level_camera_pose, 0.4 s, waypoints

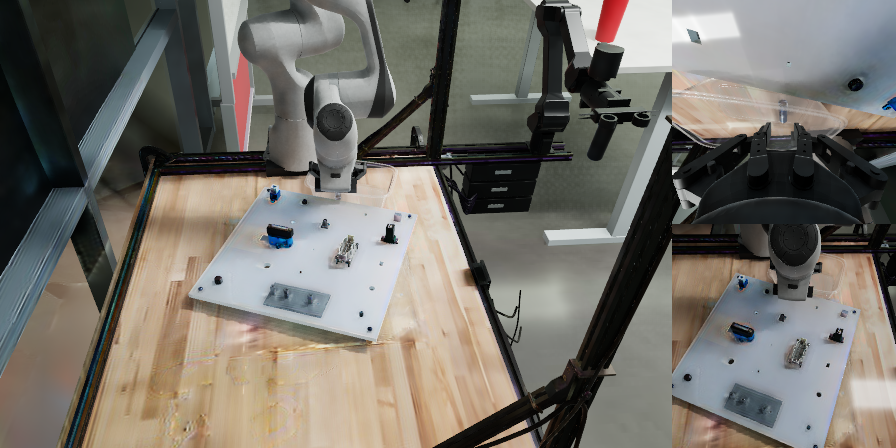R 4 789 1148, 2 81 59, -100 0 4, 36. Camera 845, 0 63 78, 100 0 0
R501697537502581559400500504036

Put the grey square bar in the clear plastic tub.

R501685532502586551400500504036
